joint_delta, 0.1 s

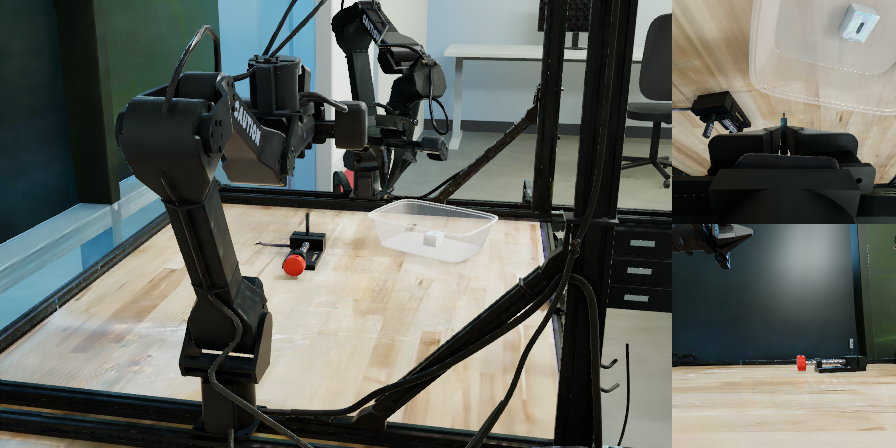R joints 30 68 44 -42 22 38, 258 75 121, 53 -13 -84, 22 98 -2, 6. Camera 1664 246 489, -94 -17 -30, -18 98 0

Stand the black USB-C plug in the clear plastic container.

R615551539440561672494
